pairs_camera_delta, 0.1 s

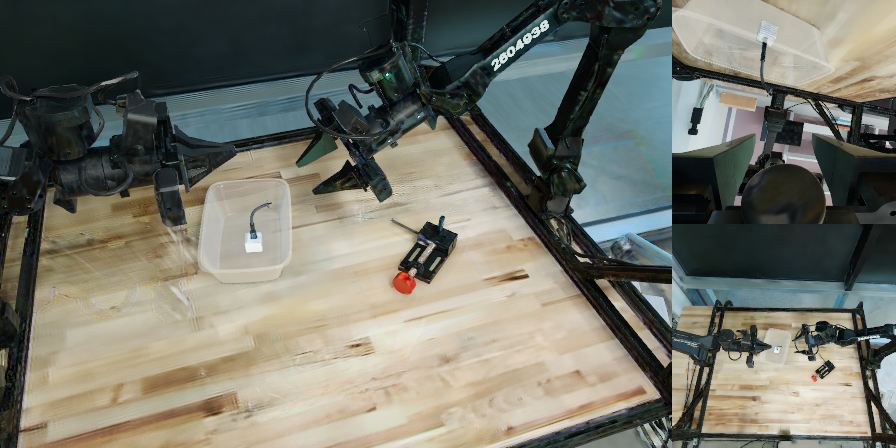R -37 -74 832, -83 55 6, 45 73 -51, 56. Camera 700, -1 -71 -70

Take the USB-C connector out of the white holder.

position x=-29 y=+16 z=+33 rotation rx=+4.6 ry=-0.9 rz=-12.6 grip=-23
